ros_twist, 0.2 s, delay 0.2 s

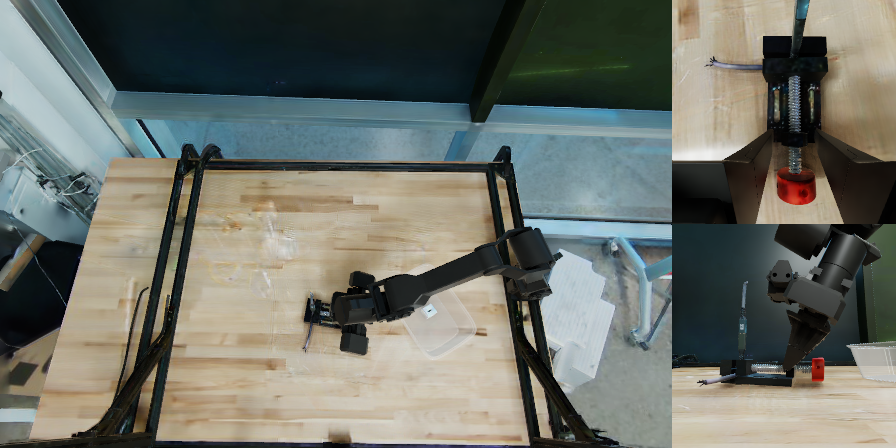R 455 81 33, 46 -6 -89, -14 -99 0, 38. Camera 475 302 1038, 0 -42 -91, -100 -2 0

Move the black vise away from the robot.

twist: {linear: {x: 0.001, y: 0.000, z: -0.010}, angular: {x: 0.00, y: 0.00, z: 0.00}}
gripper: {position: 0.038}
